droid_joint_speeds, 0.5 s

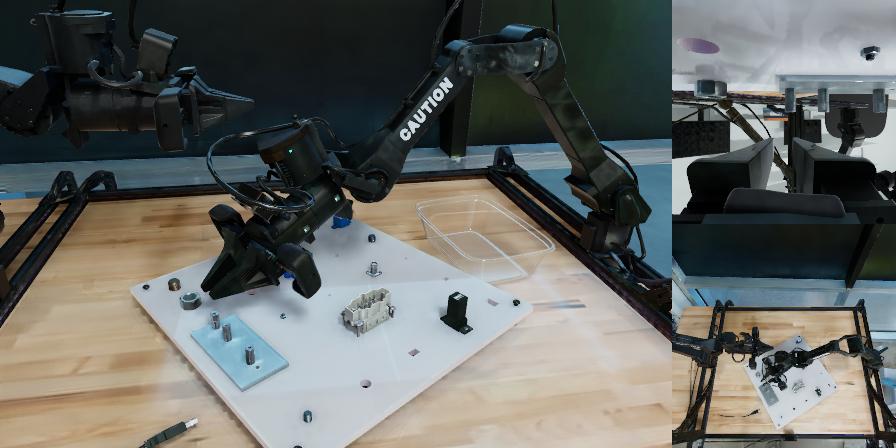R joints 3 129 80 26 -27 -12, 591 109 83, 78 50 -36, -54 84 0, 16. Camera 533 622 415, -15 -88 -45, -99 17 0

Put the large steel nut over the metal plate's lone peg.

[0.07, -0.03, -0.02, -0.03, 0.58, 0.25, 0.47]
